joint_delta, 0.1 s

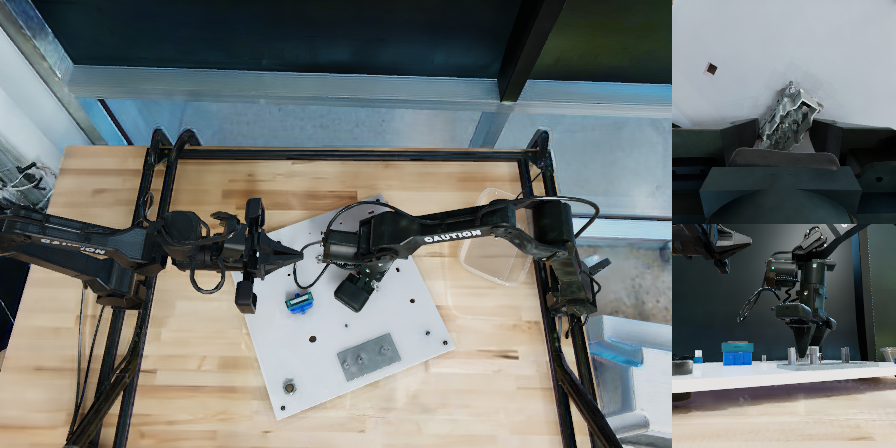R joints -5 118 88 -53 3 29, 412 -48 50, 10 -6 -99, 57 82 1, 44. Camera 473 291 1042, 0 -42 -91, -100 0 0

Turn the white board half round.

R483508521498487386456
